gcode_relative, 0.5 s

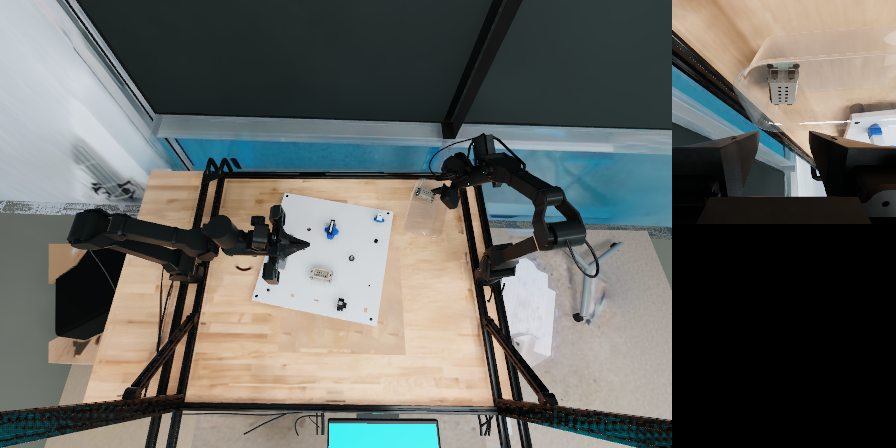R 145 -281 99, 61 -23 -76, 37 93 1, 45. Camera 455 297 1025, 2 -42 -91, -100 -2 -1

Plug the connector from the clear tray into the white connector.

G91 G1 X-1.9 Y-2.3 Z-12.3 A0.1 B1.6 C-0.6 S44.1
